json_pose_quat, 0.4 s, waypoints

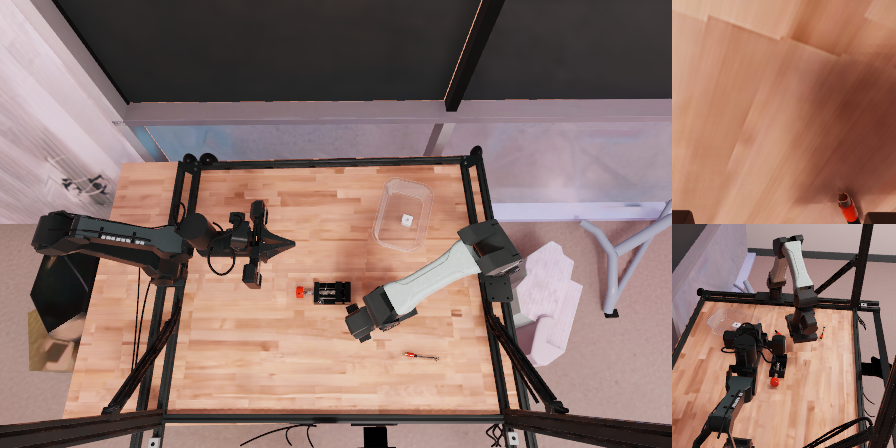R 249 99 50, -25 -20 -95, 38 -92 10, 24. Camera 452 314 1067, -1 -39 -92, -100 1 0
{"arm": {"position": [0.249, 0.099, 0.050], "rotation": [0.076, 0.969, 0.184, -0.145], "gripper": 0.024}}

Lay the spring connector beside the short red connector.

{"arm": {"position": [0.226, 0.226, 0.088], "rotation": [0.008, 0.996, -0.085, -0.012], "gripper": 0.025}}
